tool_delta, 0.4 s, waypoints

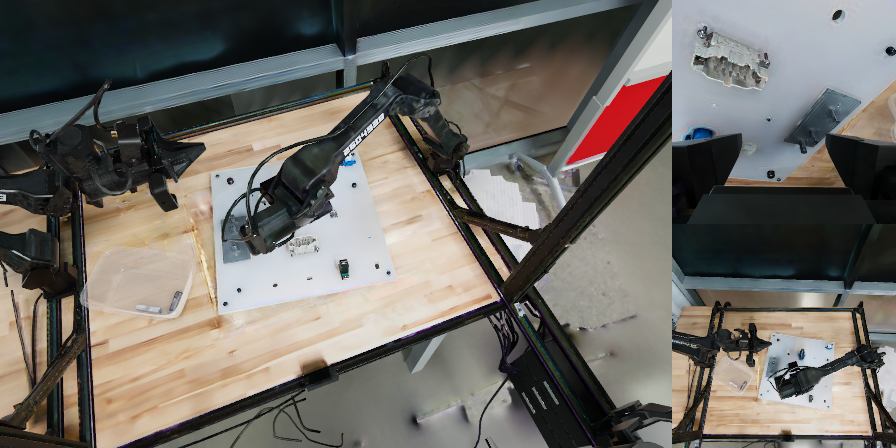R -122 734 457, -40 87 29, -76 -13 -64, 70. Camera 856, 0 84 54, 100 0 0

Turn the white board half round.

R524461486515524523508
